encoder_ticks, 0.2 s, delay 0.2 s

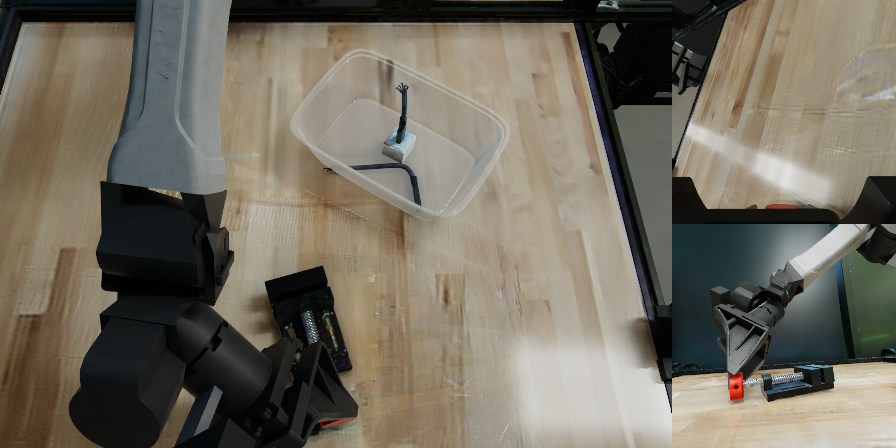R joints -9 139 106 -24 -46 1, 535 39 31, 48 65 -60, 25 -75 -61, 42. Camera 628 43 584, -45 0 -89, 0 100 0
1946,3632,3250,1770,1530,2061,42

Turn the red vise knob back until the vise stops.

1945,3635,3236,1787,1513,2066,42
